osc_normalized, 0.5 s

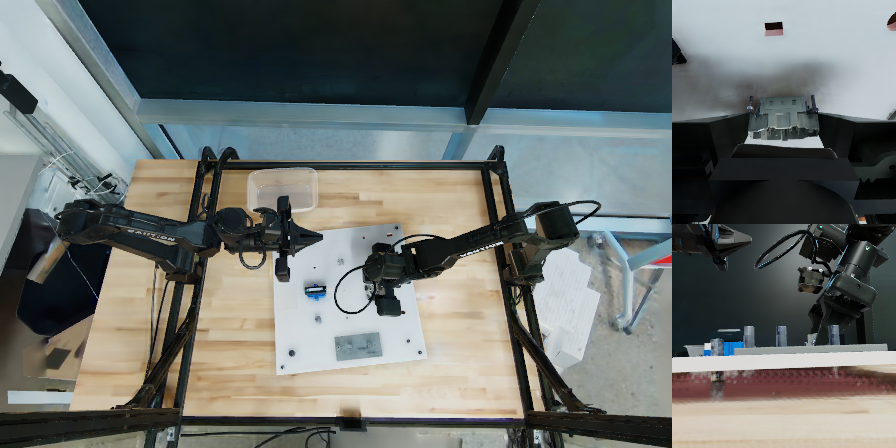R 408 36 50, 47 1 -88, -3 100 0, 63. Camera 500 314 1046, 0 -42 -91, -100 1 0

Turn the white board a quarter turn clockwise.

[0.014, 0.075, 0.011, -0.014, 0.010, -0.218, 0.45]
